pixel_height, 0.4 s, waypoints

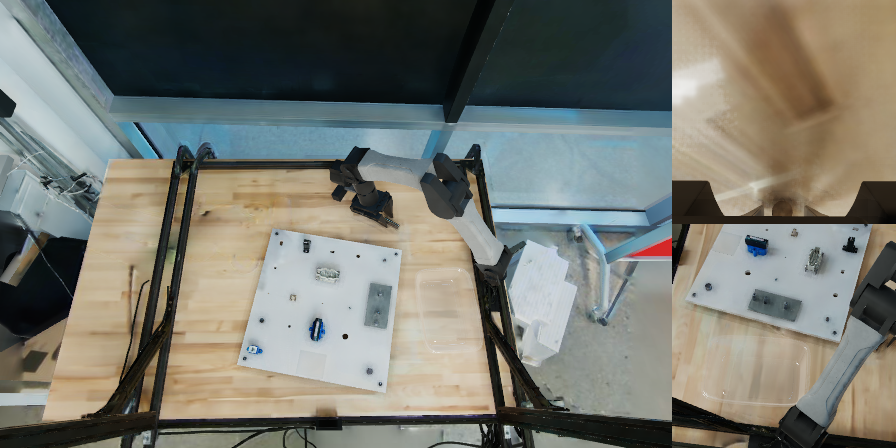R 177 1051 470, 31 93 -18, 52 0 85, 34. Camera 1065, 2 92 40, 100 -2 0

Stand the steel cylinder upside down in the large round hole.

R388220016500500502466
